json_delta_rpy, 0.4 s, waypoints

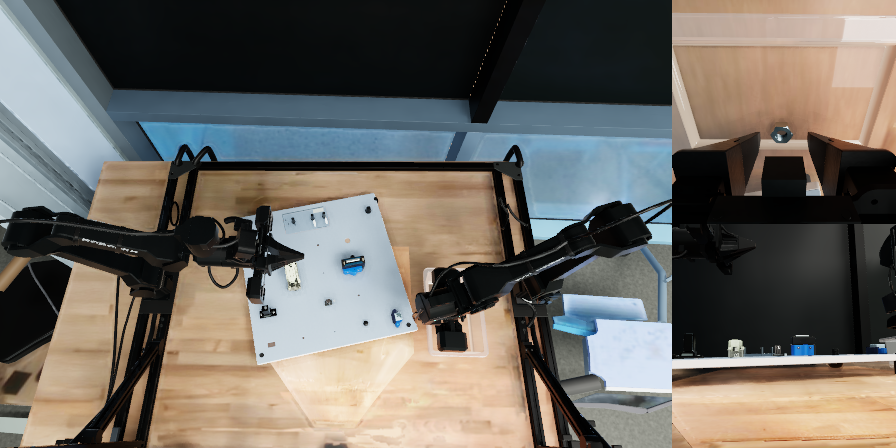R 220 62 23, 15 0 -99, 0 100 0, 43. Camera 449 311 1053, 2 -43 -90, -100 -2 -1

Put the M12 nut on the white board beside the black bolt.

{"arm": {"position": {"x": 0.9, "y": -0.2, "z": -6.2}, "rotation": {"roll": 0.0, "pitch": 0.6, "yaw": -0.1}, "grip": 0.00}}
